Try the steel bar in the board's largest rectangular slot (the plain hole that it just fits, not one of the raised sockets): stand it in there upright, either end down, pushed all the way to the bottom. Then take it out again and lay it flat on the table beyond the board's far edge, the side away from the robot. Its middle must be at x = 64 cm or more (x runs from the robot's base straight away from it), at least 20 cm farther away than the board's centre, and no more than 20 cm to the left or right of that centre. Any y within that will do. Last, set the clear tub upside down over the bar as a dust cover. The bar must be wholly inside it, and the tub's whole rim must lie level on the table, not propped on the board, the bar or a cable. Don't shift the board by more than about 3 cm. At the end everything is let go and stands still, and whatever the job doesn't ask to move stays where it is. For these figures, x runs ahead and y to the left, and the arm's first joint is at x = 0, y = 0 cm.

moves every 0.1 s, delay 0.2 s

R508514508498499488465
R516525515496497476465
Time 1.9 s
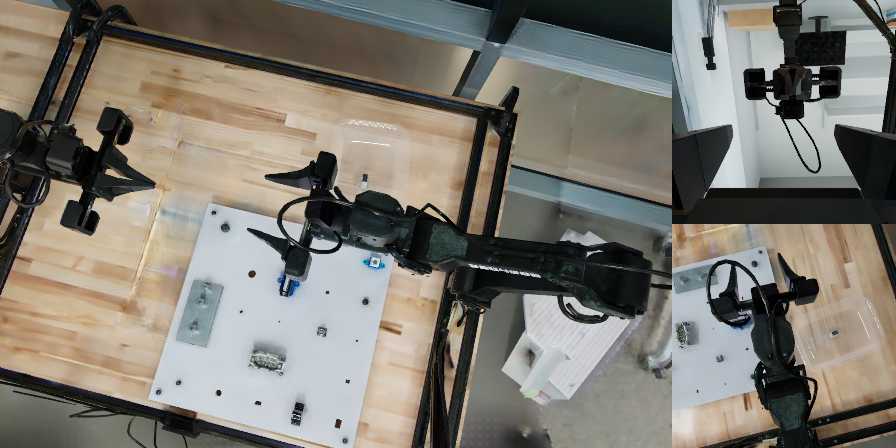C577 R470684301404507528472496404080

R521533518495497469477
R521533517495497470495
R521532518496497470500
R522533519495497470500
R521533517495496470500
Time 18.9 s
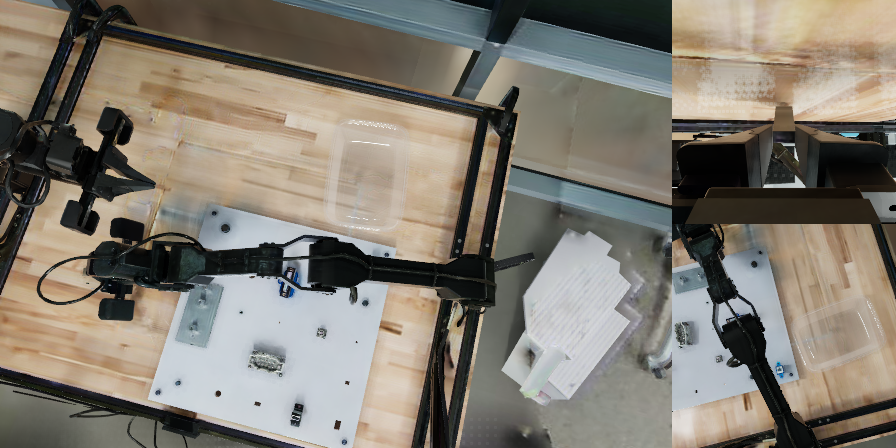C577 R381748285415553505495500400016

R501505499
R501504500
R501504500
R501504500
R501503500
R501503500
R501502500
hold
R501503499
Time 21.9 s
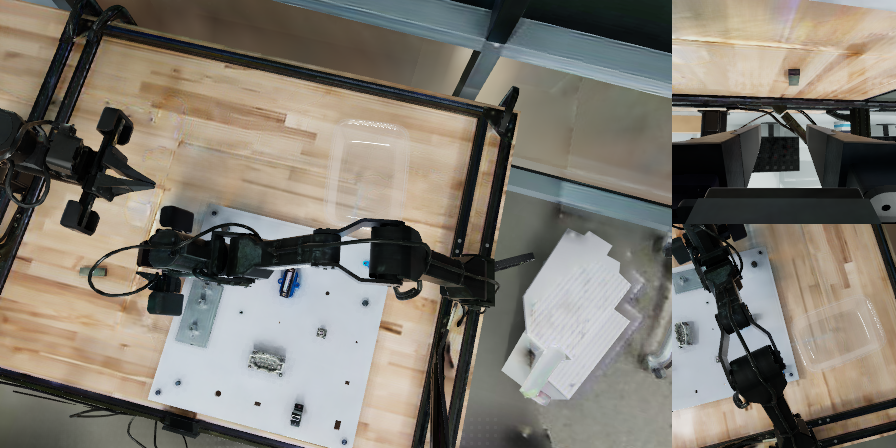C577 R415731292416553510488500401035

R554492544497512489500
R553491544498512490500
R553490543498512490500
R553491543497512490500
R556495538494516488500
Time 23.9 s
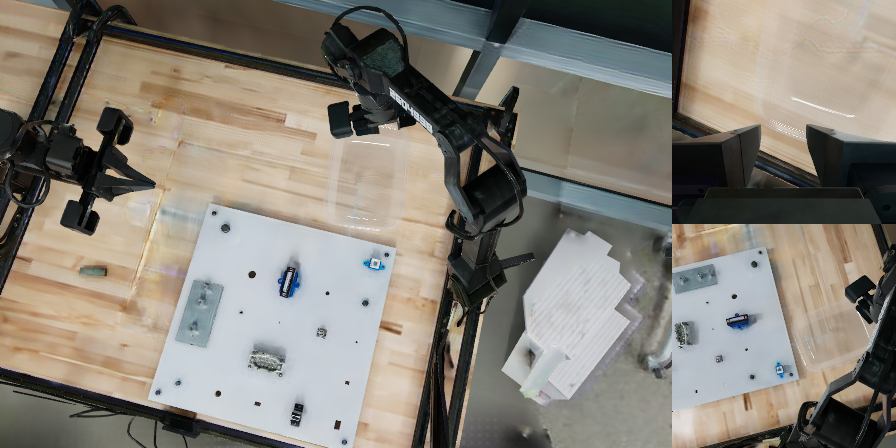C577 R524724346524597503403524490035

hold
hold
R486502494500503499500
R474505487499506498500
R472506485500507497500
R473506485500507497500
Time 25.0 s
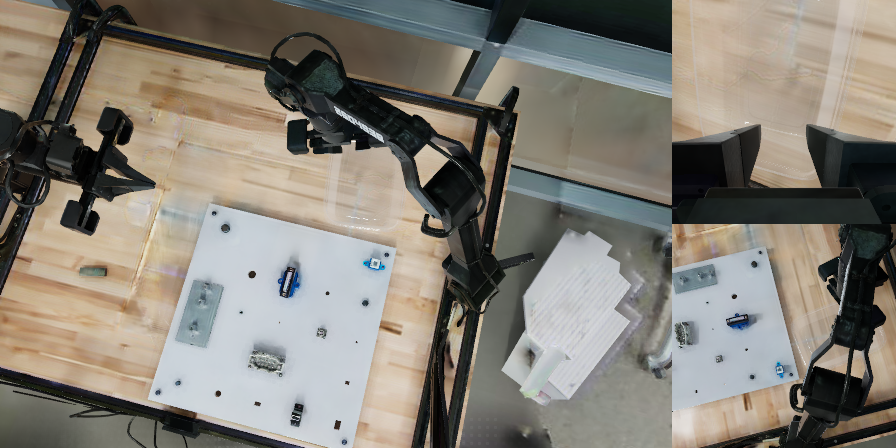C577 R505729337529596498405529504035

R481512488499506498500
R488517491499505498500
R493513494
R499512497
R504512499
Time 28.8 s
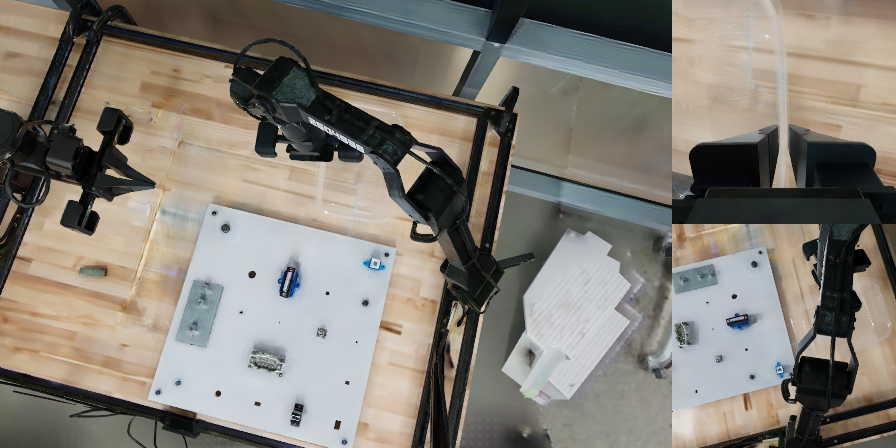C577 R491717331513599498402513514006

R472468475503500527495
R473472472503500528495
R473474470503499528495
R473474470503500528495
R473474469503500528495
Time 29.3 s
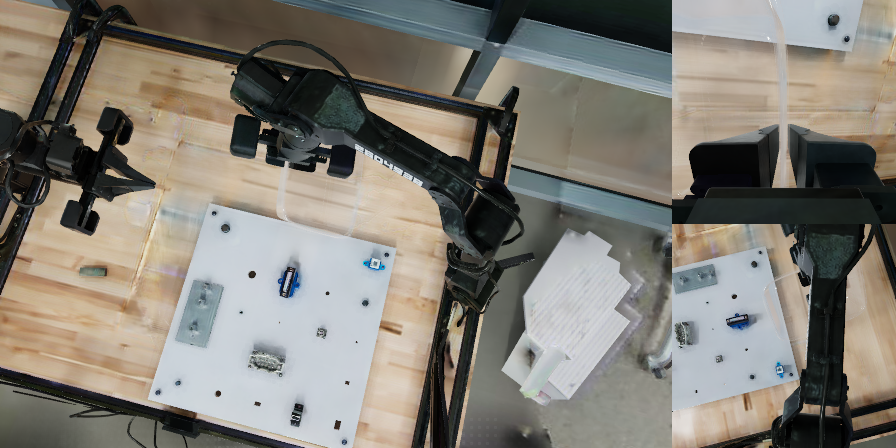C577 R477702320471596503405471513006

R472475468503500528495
R464484466503499528495
R456493463502499528495
R451499461503500528495
R450501460503501528495
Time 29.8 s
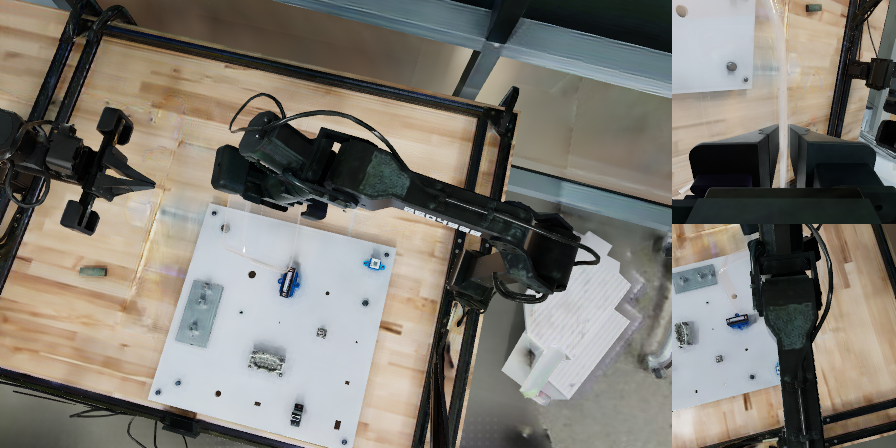C577 R458692302426567509433426509006

R449502459503501528495
R449504459502500528495
R449502462503500527495
R449503465503500526495
R444505480502500519495
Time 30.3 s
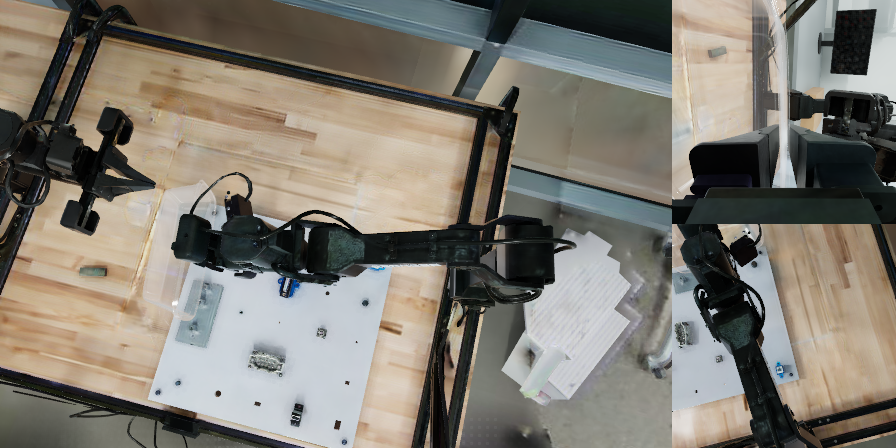C577 R434694284405530512471404504006

R440506494501500512495
R436506505501500508495
R436509506501500506495
R441510507500500505495
R447512507500500504495
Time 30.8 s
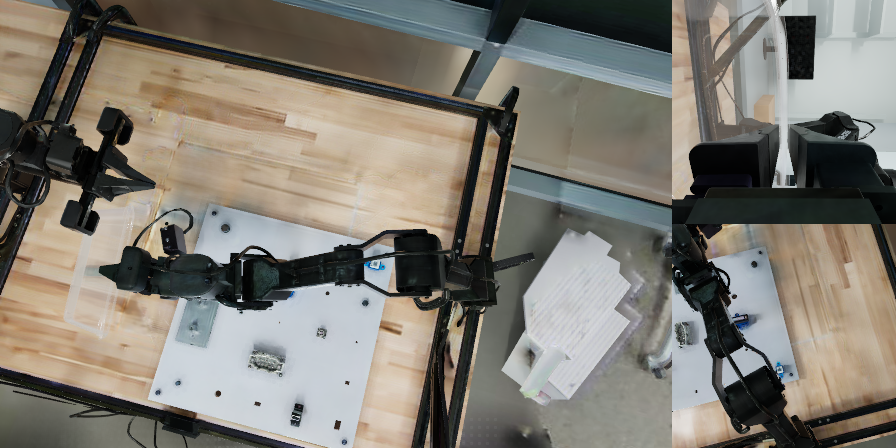C577 R401700279401503513497400500006

R456514505
R462517504
R469516503
R473515504
R481515502
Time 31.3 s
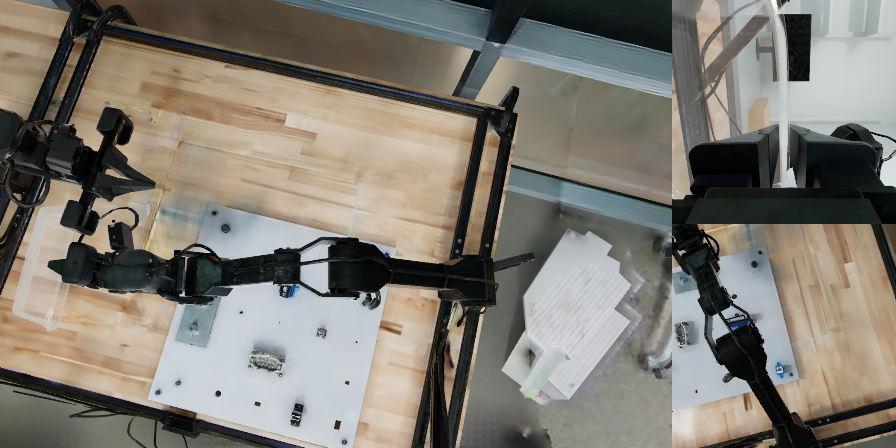C577 R380709282401501513499400500006

R486515501
R490516501
R492514500
R496508501
R499503501
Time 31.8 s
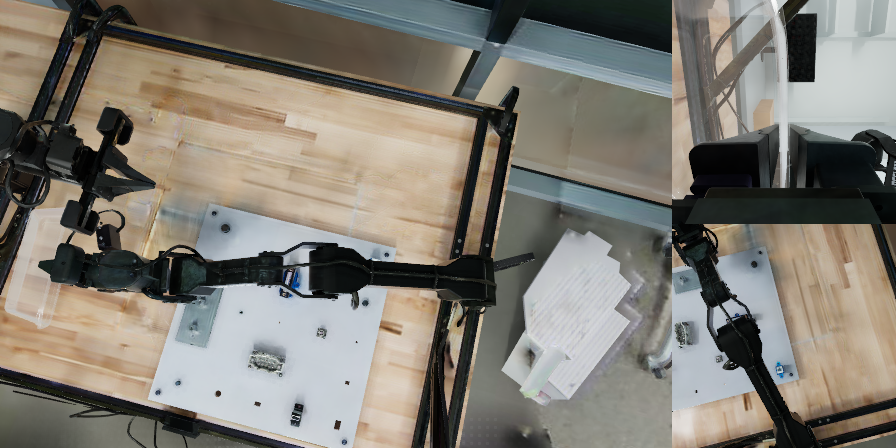C577 R374717283401501513499400500006

hold
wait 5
R507503499500500498508
R513506498499500495500
R516507498499500494500
R516508498499500494500
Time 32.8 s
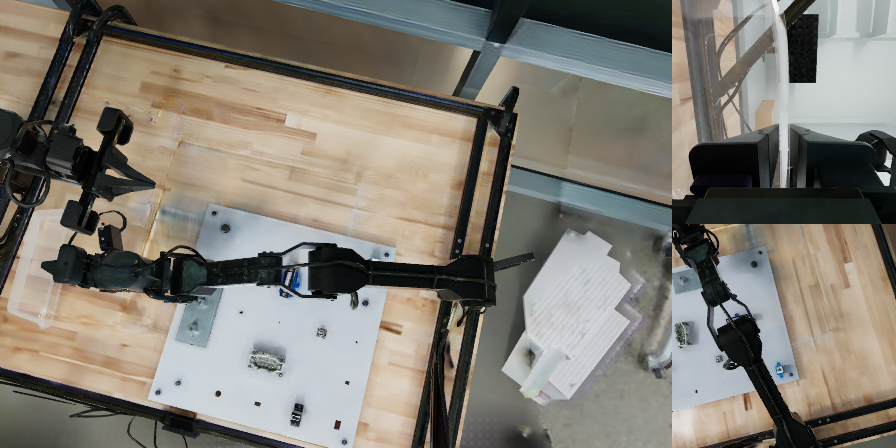C577 R375718283401502513498400500006

R516511497499500493500
R516513497499500492500
R515515498499500491508
R514517499499500491500
R507517499499500491508
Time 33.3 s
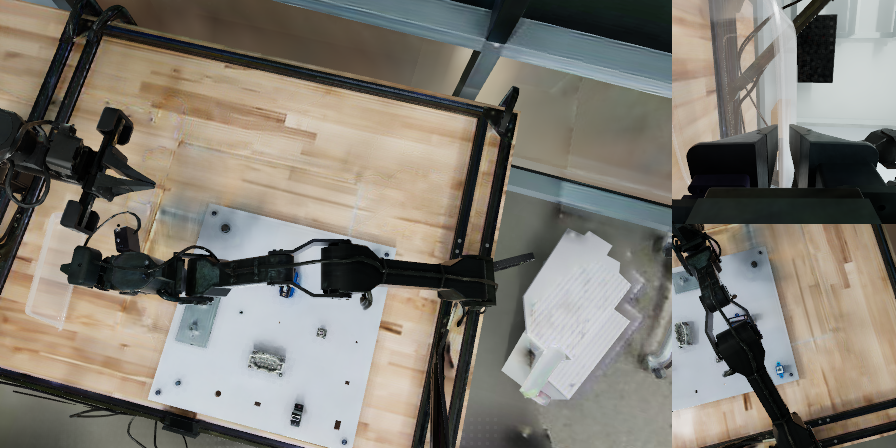C577 R383720282402512512488401502009

R501516500500500492500
R494513501500500494508
R490514500499500495500
R490515501499500495500
R500500500500500500500
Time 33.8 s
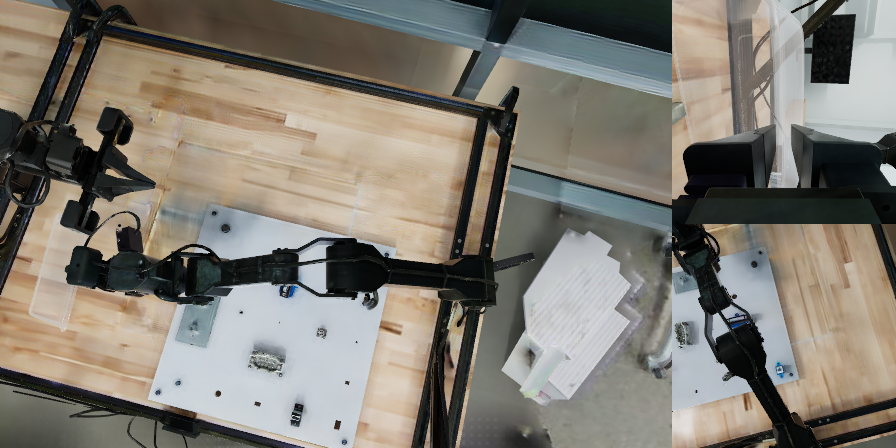C577 R382720281403519512481402503011

R500500500500500500500
R502509500500500498508
R499505500
R500506499
R500506499
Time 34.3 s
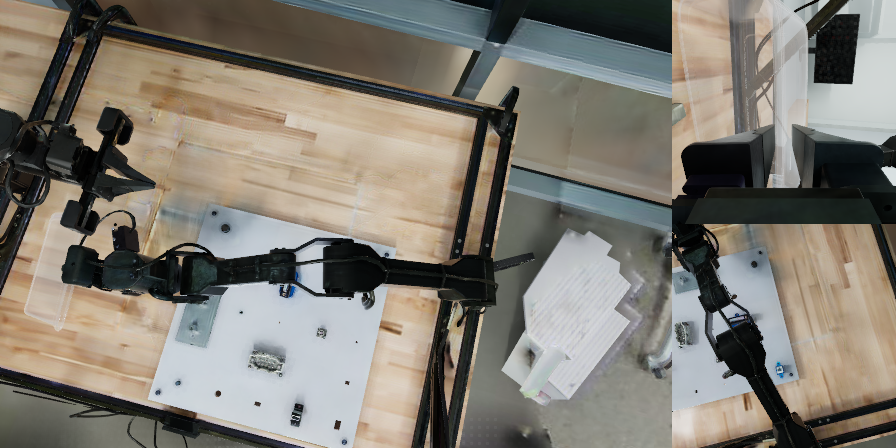C577 R382721282403520512480402503012

R506510498
R513513496500500497500
R510511498
R508509498500500497508
R509511498500500497500
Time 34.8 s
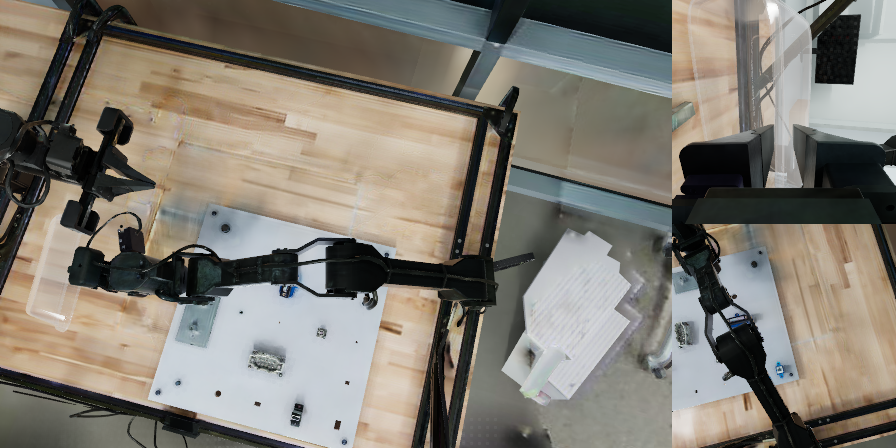C577 R385723281403521512479402503014

R510512499500500497500
R506509499500500498508
R504507499500500498500
R504509500500500497500
R505509500500501497500
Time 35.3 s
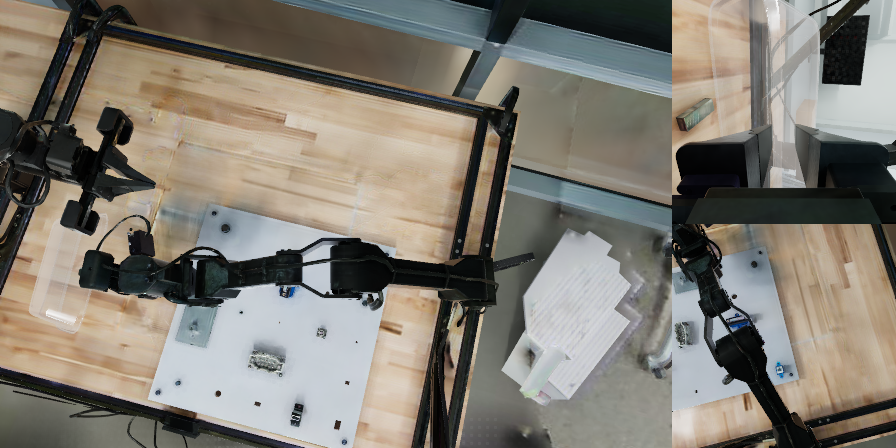C577 R388725280404524512476403503017

R505509500500500497500
R505509500500500497508
R505511500500500497500
R504508500
R502506500
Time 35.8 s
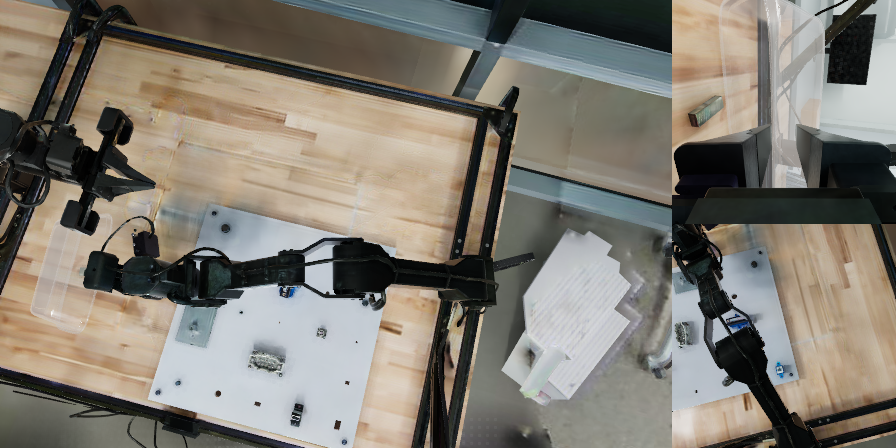C577 R390727280404527512473404503019

R500504499500500499508
R500503500
R501503500
R501503500
R500502500
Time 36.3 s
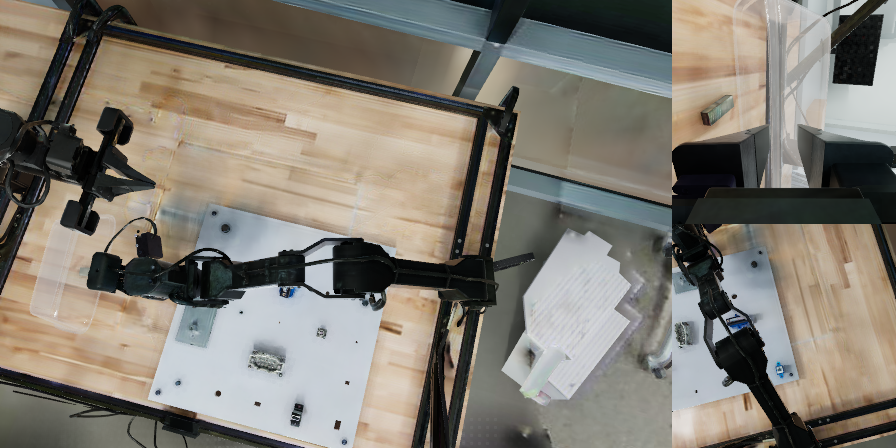C577 R391729280405529512472404503020

hold
hold
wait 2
R492498501
R485498503
R489497502
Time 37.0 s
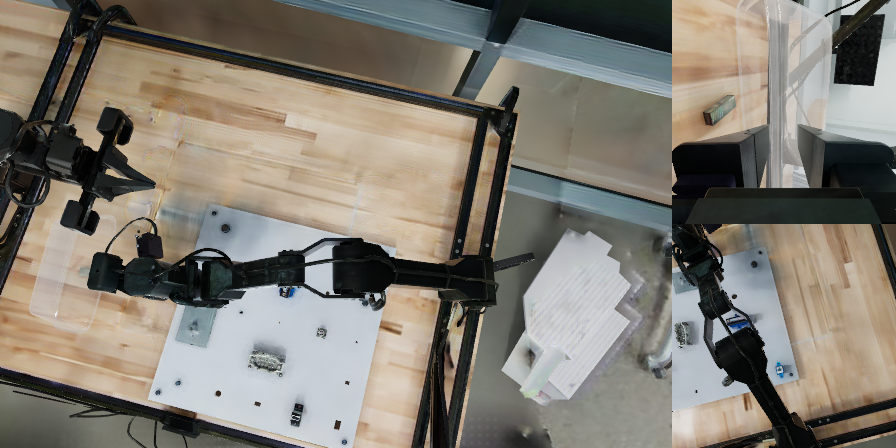C577 R390730280405529512471404503020

R490497501
R488496501
R488494502499500502500
R493497501
R494497501
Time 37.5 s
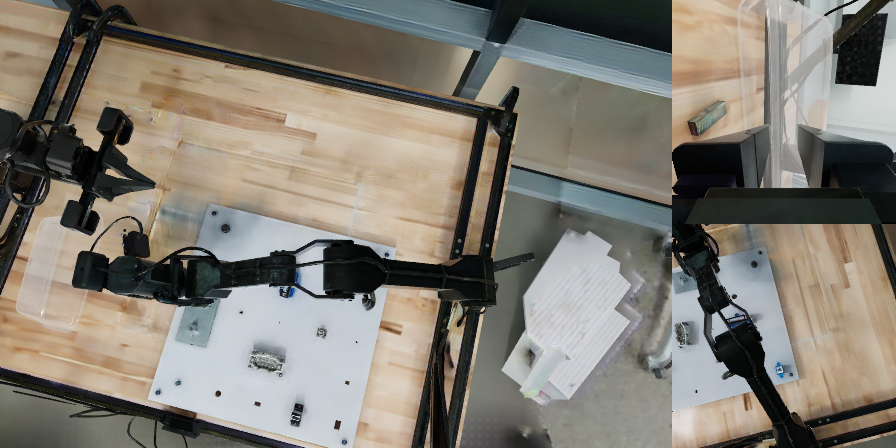C577 R384729281405529512471404503020

R493496499
R494497501
R494496500
R494495501
R493496501
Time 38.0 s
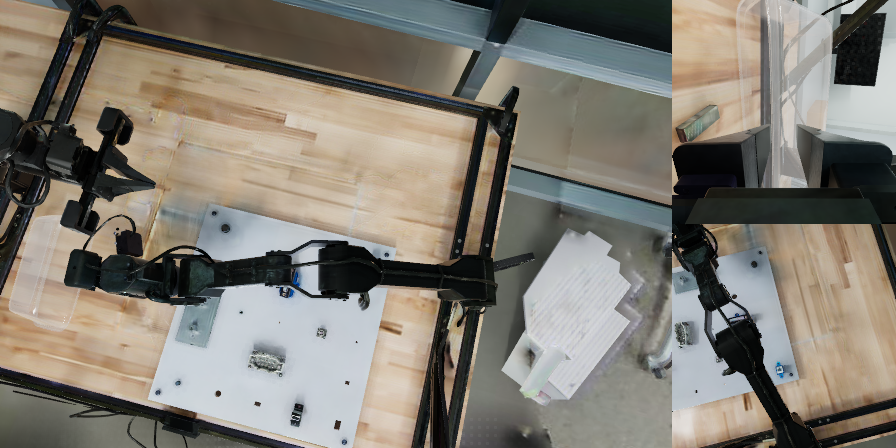C577 R381729281405529512471404504019

R495496501
R498496500
R499496500
R499497500
R499496499
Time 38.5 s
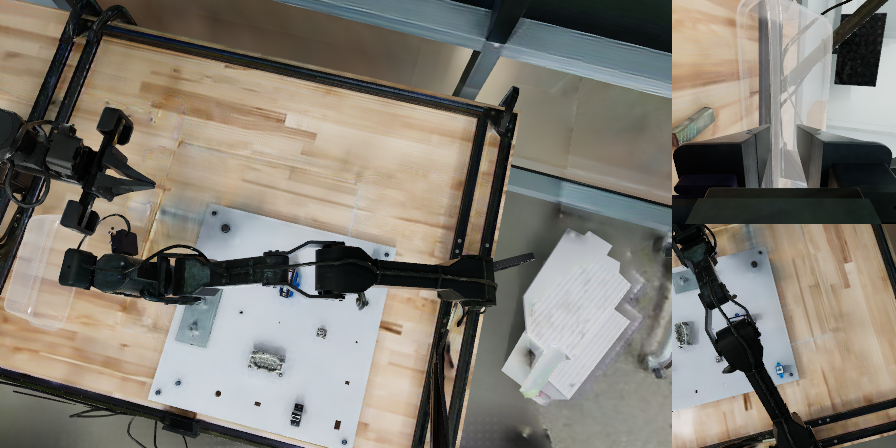C577 R380729282405529512471404504019

R500496500
R500498500
R500498500
hold
R500497500
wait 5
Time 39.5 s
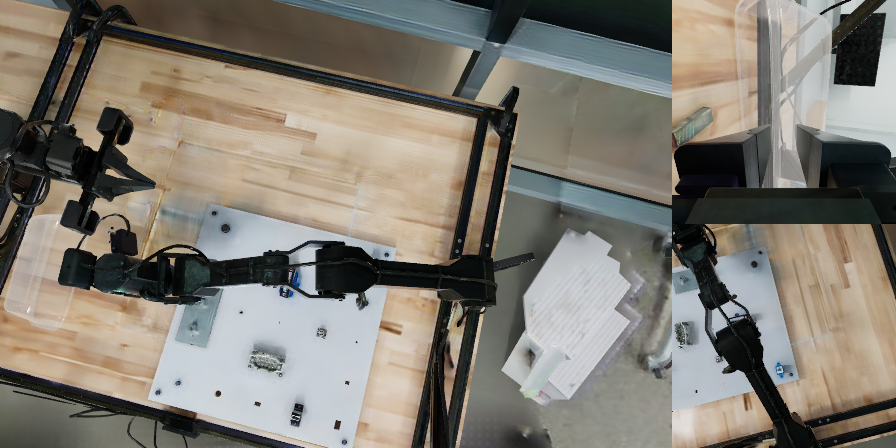C577 R380729282405529512471404504018

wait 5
R500500500500500499540
R500501500500500498540
R500500500500500498540
R500500500500500497530
R500500500500500497518
R500500500499500497507
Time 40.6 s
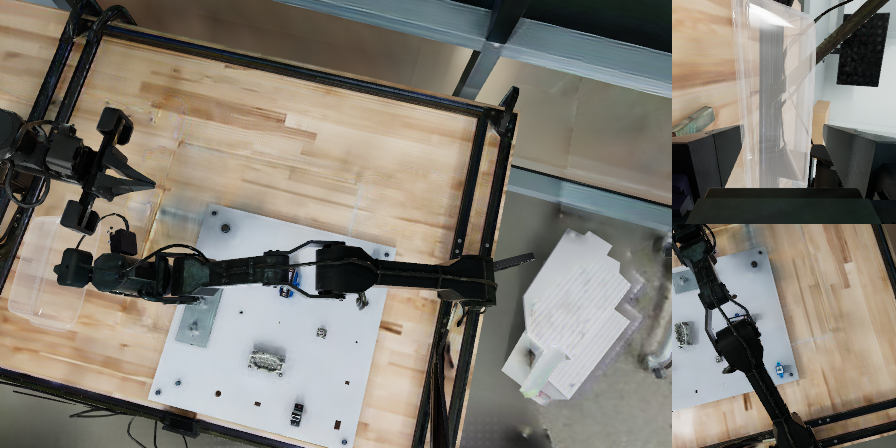C577 R380729282406531512469405504073

R501502499499500496500
R501502500500500496500
R501503499500500496500
R501507500500500494500
R502514500499500491500
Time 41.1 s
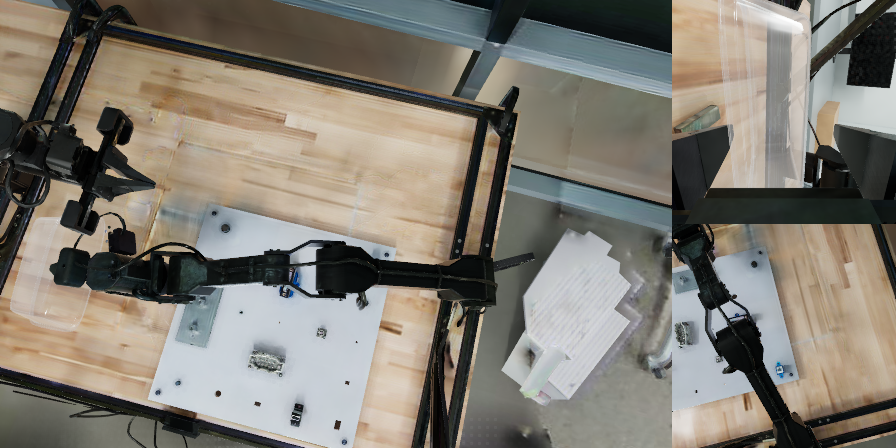C577 R380729282407536512464407505079

R503520499498500488500
R504523499498500489500
R504521499499500491500
R504520499499500493500
R504518500500500494500
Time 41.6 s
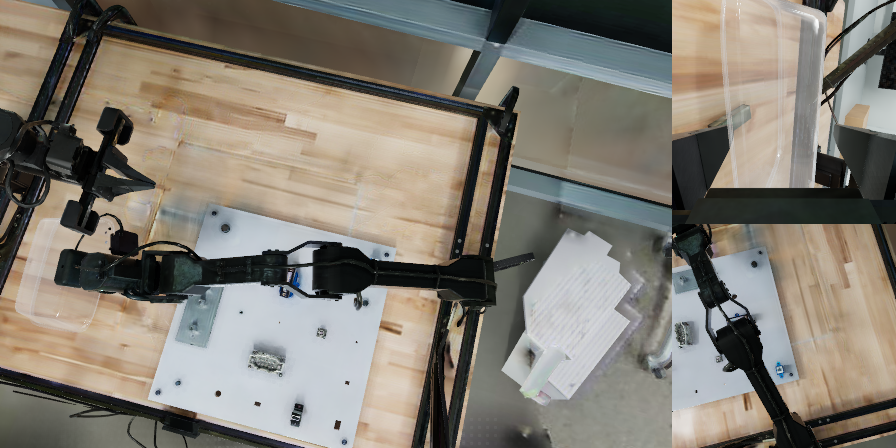C577 R381738281414550511450414507079

R505511500500500496500
R506507500
R509501498
R511501499
R510501498
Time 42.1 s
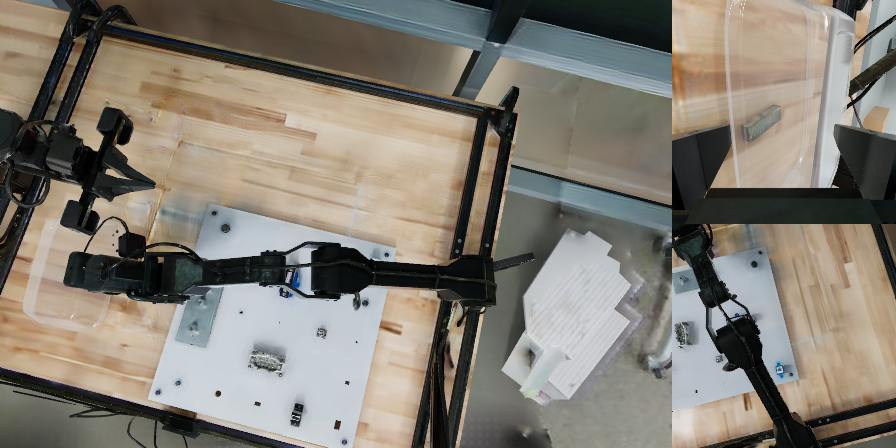C577 R384743281417555510446416507079

R509502499
R508501498
R507500499
R506500500
R506500499
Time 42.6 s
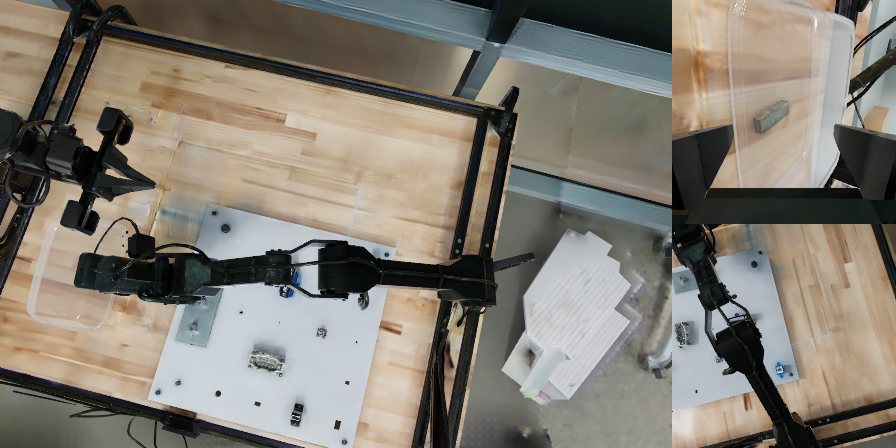C577 R388743281417555510446416507079

R506501499
R505501499
R503501500
hold
hold
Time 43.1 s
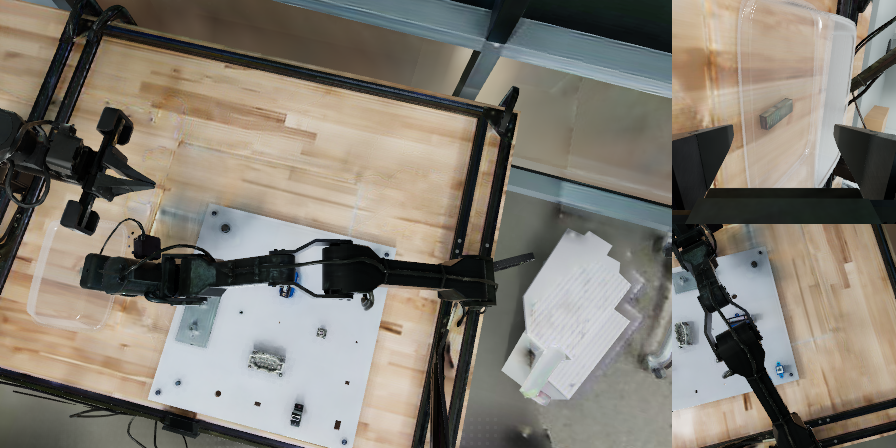C577 R391743280417555510446416507079

hold
hold
hold
hold
R500487499
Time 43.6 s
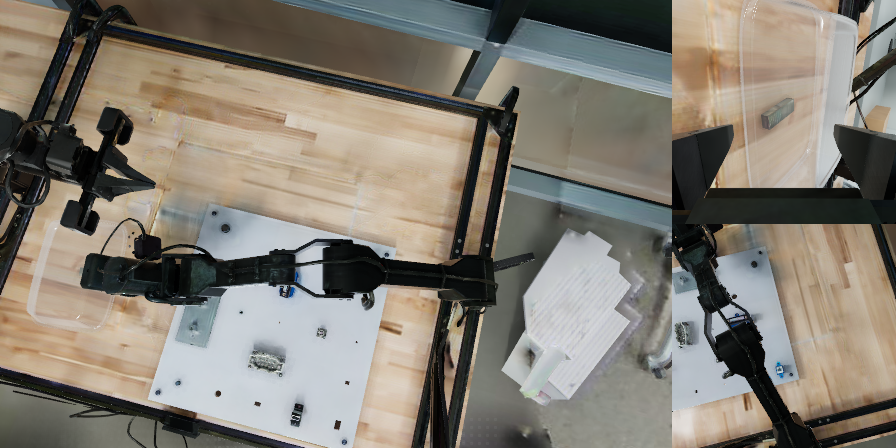C577 R391743280417555510445417507079

R502476499500500502500
R505469500500500503500
R508471499500500503500
R521476498501500505500
R532478497501500507500
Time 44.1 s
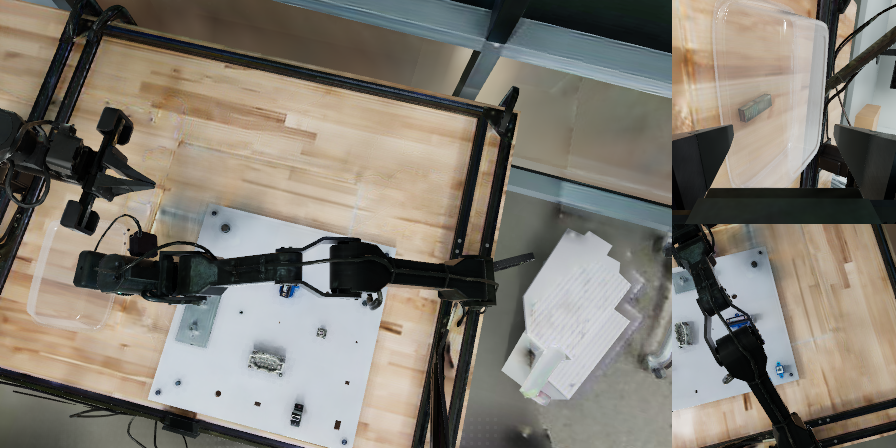C577 R392732280415552510448415507079

R528485497501500506500
R518489497501500503500
R513494499501500502500
R510495499
R508496500500500502500
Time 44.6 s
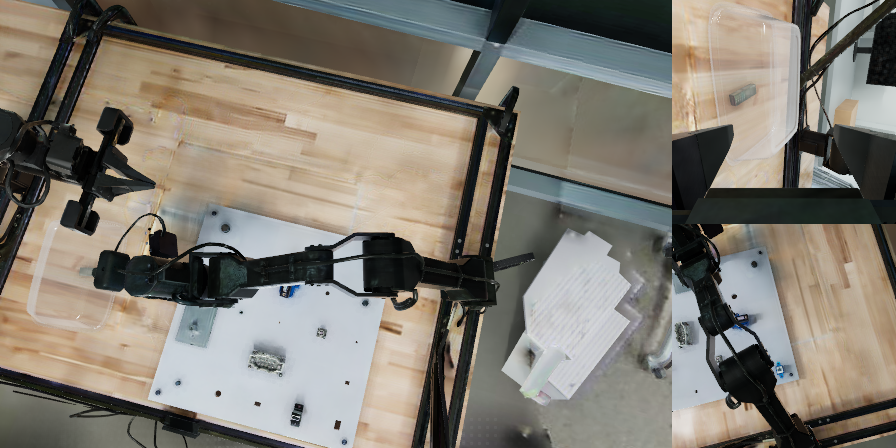C577 R403723278411545511456411506079

R506496500
R505497500
R505497498
R506498499500500501500
R506498499
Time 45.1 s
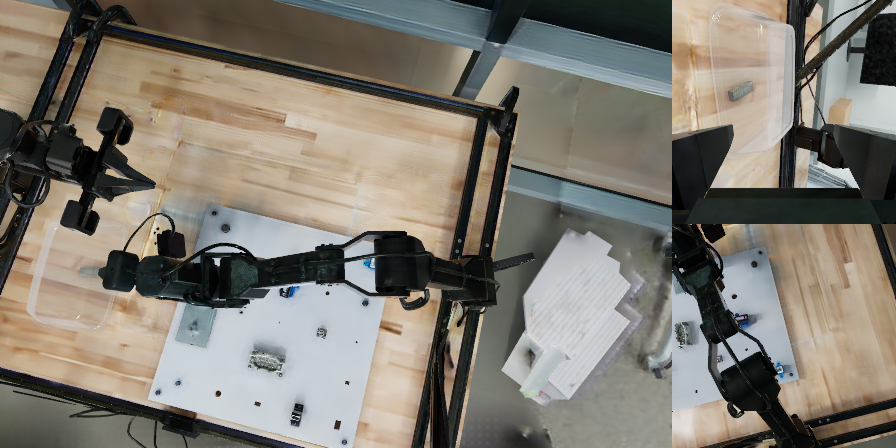C577 R406721278410543511457410506079

R503499499
hold
hold
hold
hold
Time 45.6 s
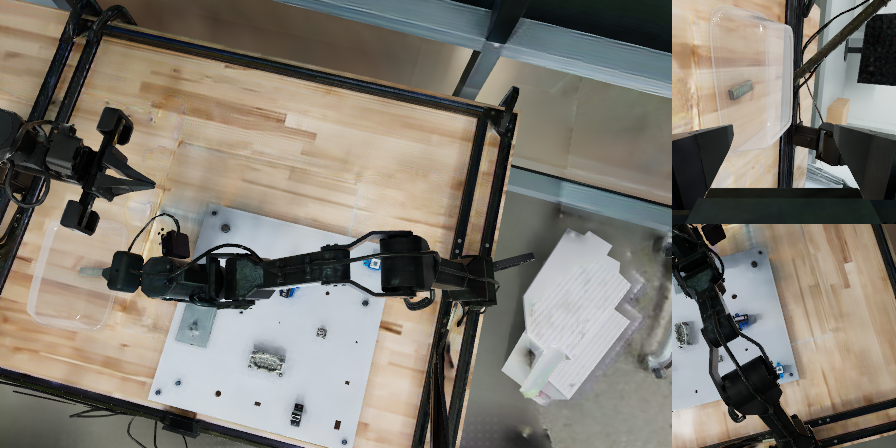C577 R407720278410542511458409506079

hold
hold
hold
hold
hold
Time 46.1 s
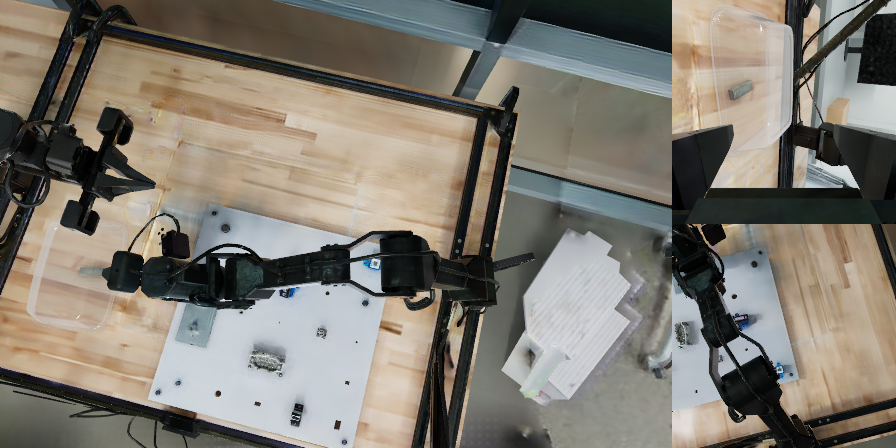C577 R407720278410542511458409506079

hold
hold
hold
hold
hold
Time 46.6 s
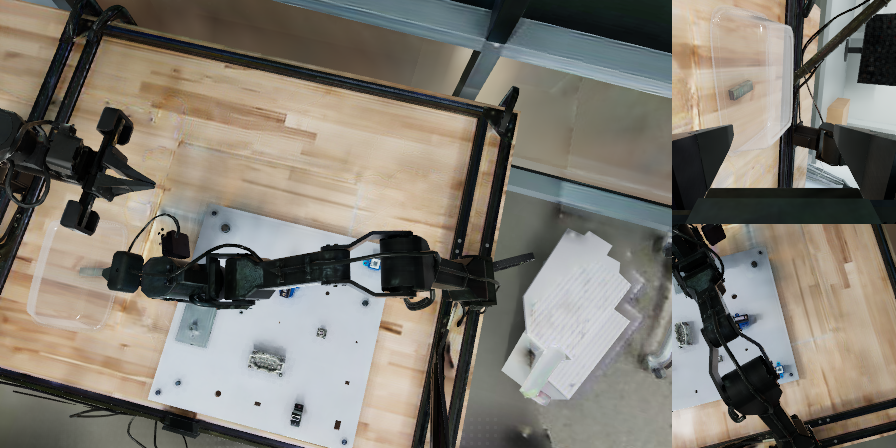C577 R407720278410542511458409506079

done
